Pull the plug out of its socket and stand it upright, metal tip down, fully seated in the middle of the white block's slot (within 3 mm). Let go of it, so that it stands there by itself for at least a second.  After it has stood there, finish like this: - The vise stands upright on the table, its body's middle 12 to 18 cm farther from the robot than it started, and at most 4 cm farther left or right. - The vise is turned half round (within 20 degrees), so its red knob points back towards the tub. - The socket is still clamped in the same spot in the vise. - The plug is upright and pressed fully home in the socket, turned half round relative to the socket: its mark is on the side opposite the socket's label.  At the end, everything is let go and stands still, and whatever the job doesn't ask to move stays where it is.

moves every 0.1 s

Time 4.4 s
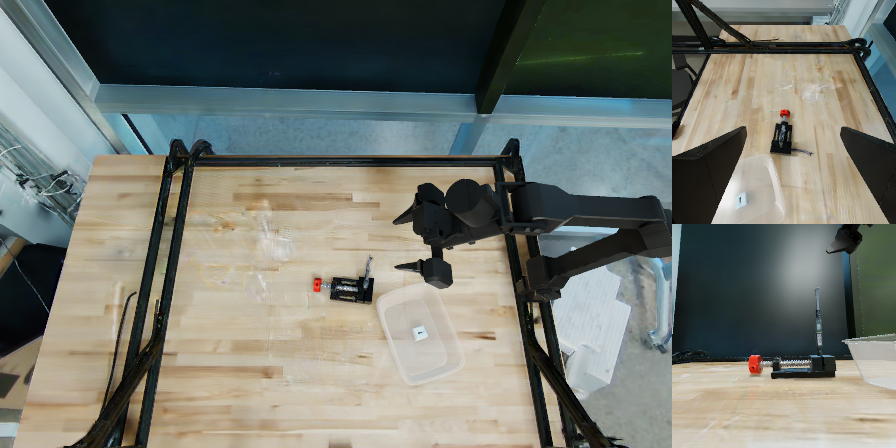C565 R526690330423564501500499600086

R496508499500500497500
R488529498499501489500
R481554495498502480500
R479572493497503474500
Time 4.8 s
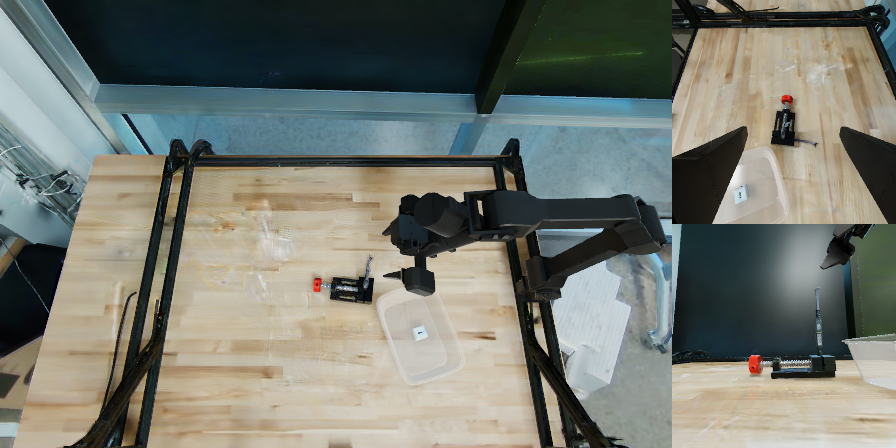C565 R521704328437577500501501600086

R484577492498504473500
R491567493500503476500
R497545495501502484500
R499518498500501494500
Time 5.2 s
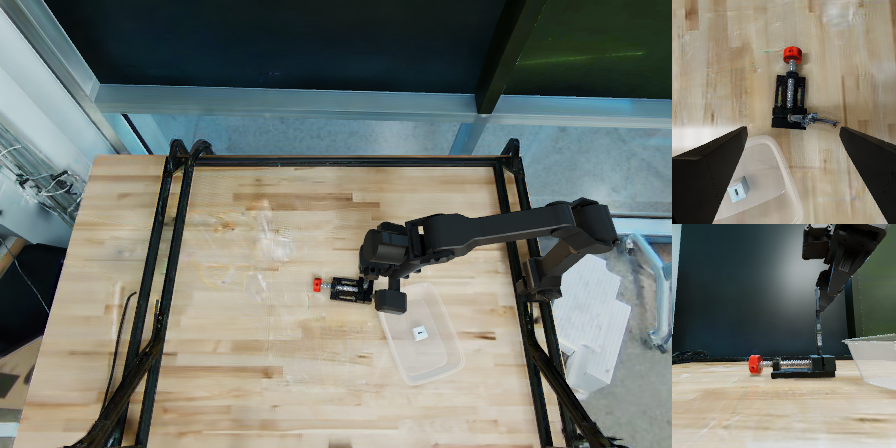C565 R519727326461592502505500600086

R499503500
hold
hold
hold
R498503500500500500484
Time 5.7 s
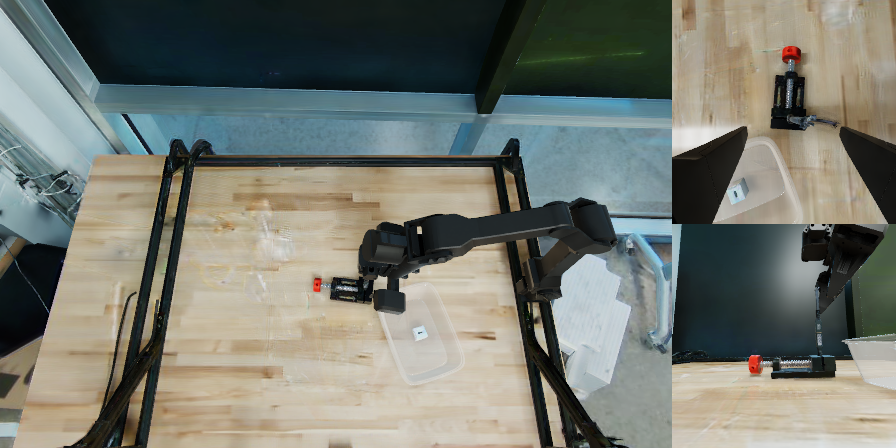C565 R518728326461592502506500600081

R497508500500500500484
R496510500500500500478
R497511500500501499493
R496510500500501500476
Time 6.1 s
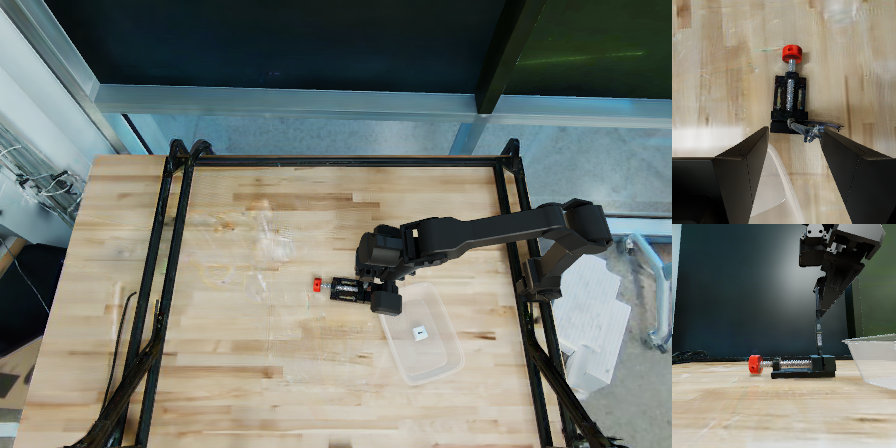C565 R517731326461592502506500600047

R496510500500501500493
R498506500500500500491
R498505500500500500493
R497506500500500500481
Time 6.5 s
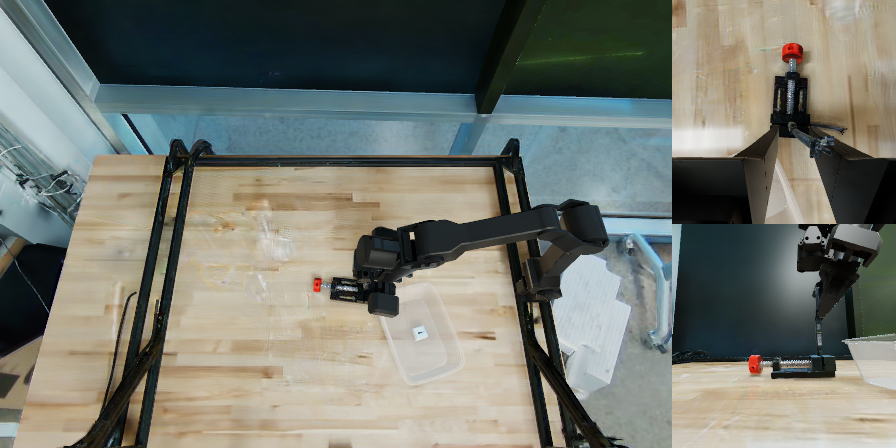C565 R516734326461592503507500600022

R498508500
R499505500500501499482
R500502500499500500474
R500500500500500500490
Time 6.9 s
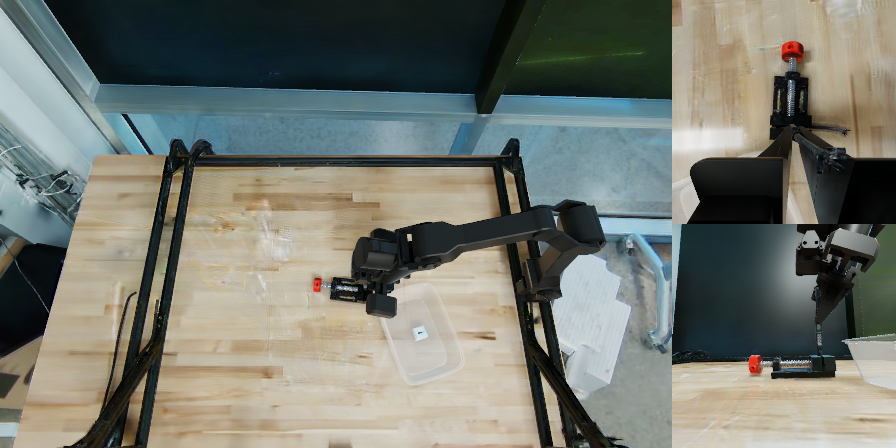C565 R515735326461592502507500600004

hold
hold
hold
R500499500
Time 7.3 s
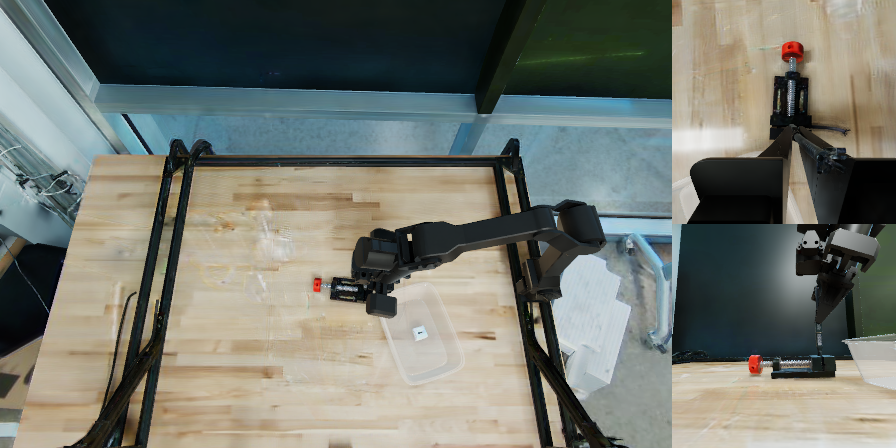C565 R515735326461592503507500600004

R499496500
R498494500
R497494500
R498490499
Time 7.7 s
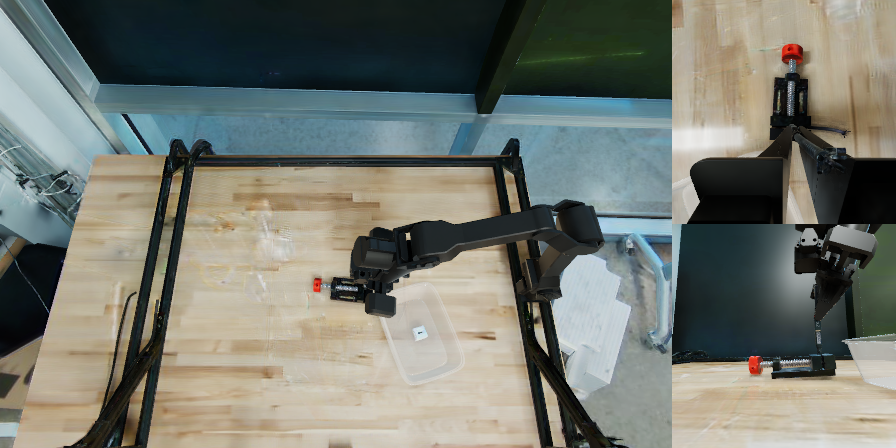C565 R515734326462592503507500600004

R499485500
R499485500
R499490500
R500498500
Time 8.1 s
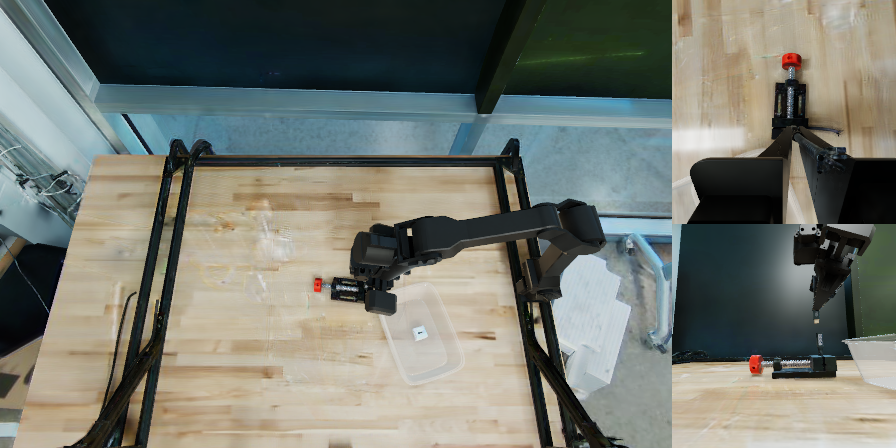C565 R514729326461592503507500600004

hold
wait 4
R503501496500499500496
R513504486500495500496
R526508473500490500496
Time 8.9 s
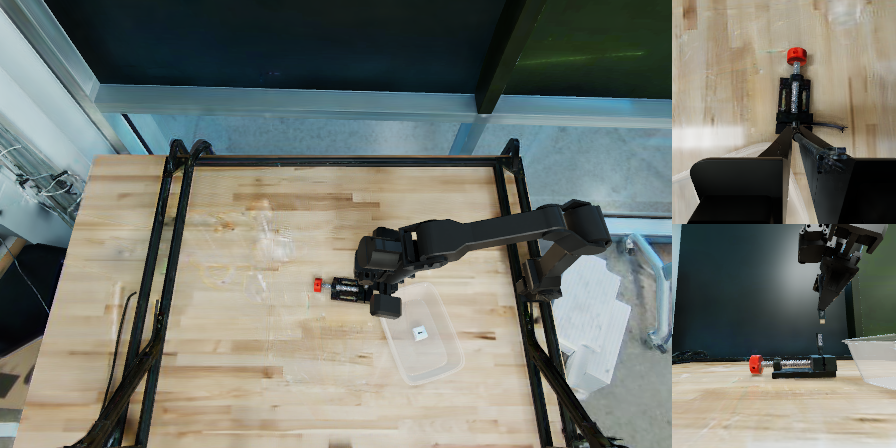C565 R518730323461592501503500600004

R540514465500486500496
R549519463500484500496
R554522465500483499496
R554524470500483499496
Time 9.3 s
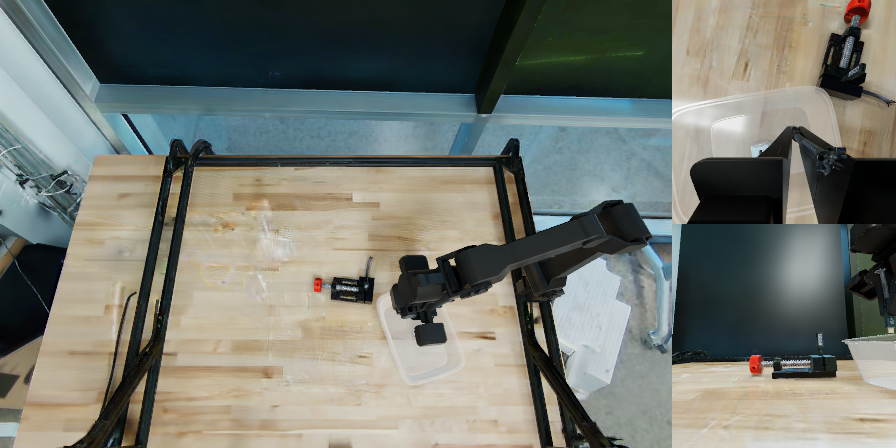C565 R538737309462592493481500598004

R549524477500485500496
R540521485500488500496
R524513492500493500496
R510505497
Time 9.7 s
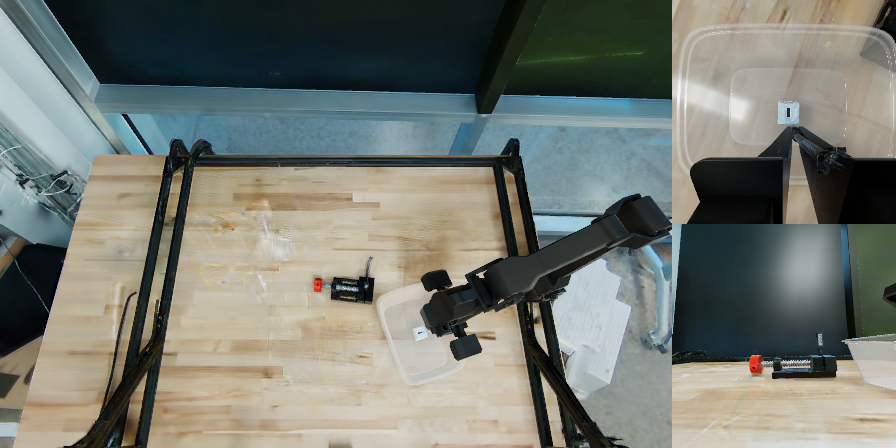C565 R551744303464592487467500594004

hold
hold
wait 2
R498501500
R496502499
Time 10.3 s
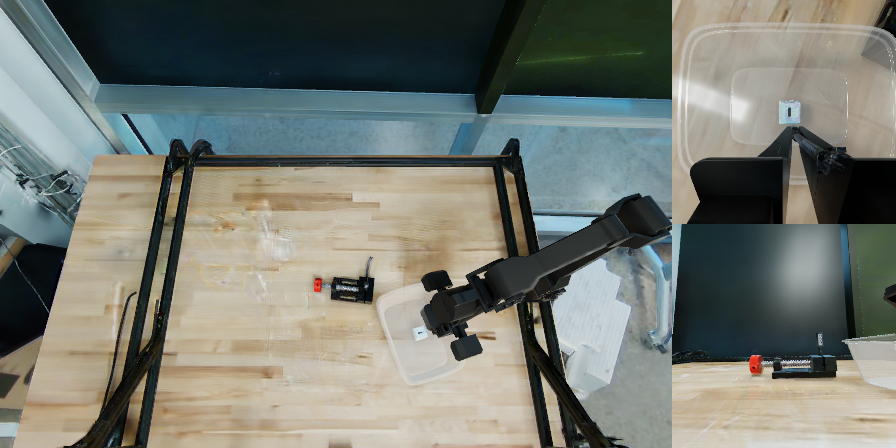C565 R551744303463592487467500594004

R496502498
R496501498
R496501498
R496501497
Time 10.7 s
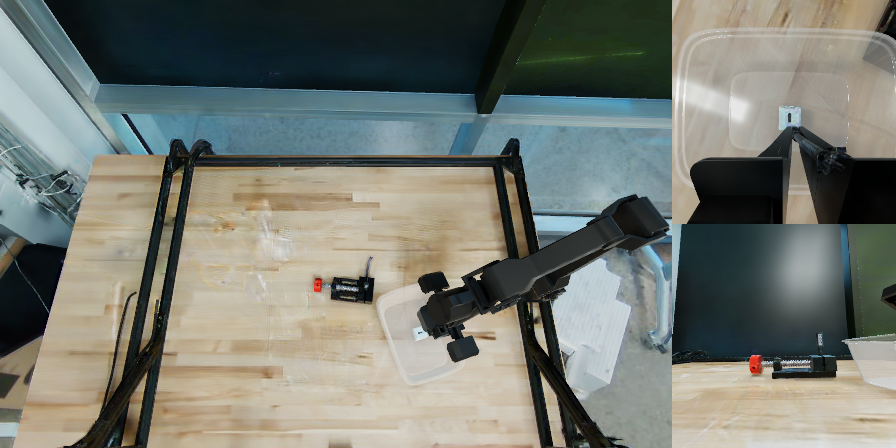C565 R549745303463592487467500594004

R496502497
R496502498
R496501498
R496501498
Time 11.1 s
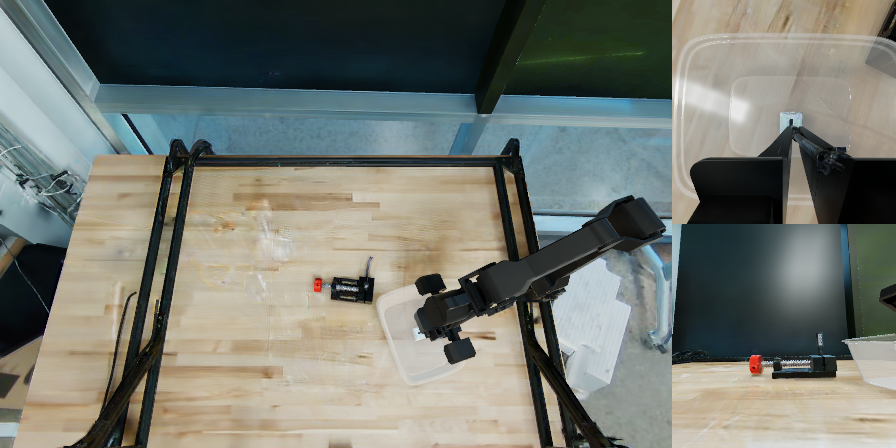C565 R548745302464592487467500594004

R496501497
R496501497
R497501499
hold
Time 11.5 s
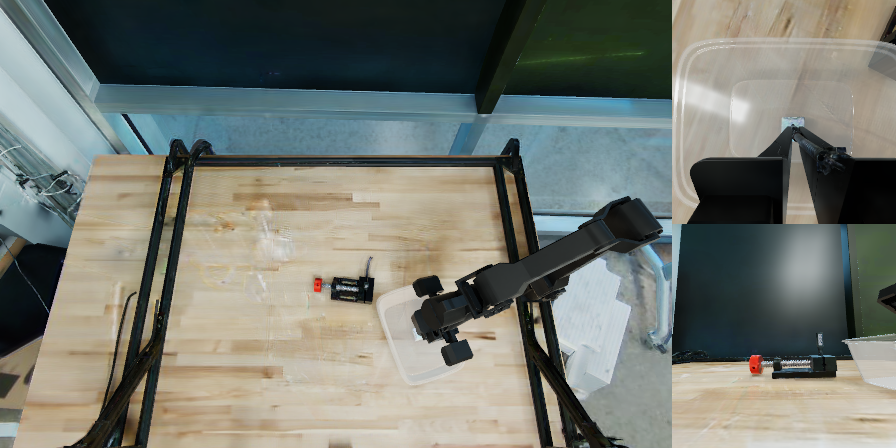C565 R547746301464592487467501594004

hold
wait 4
R500502500
R500503500
R500504499
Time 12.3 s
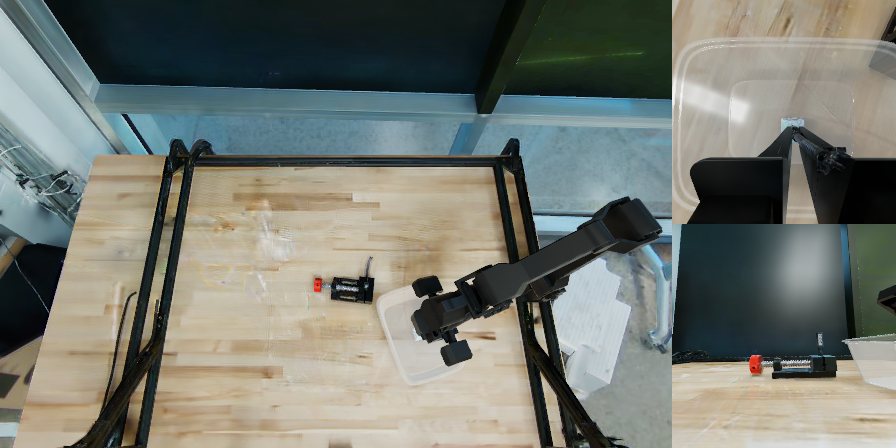C565 R547747301463592487467501594004

R500505500
R500505500
R500505500
R501503500
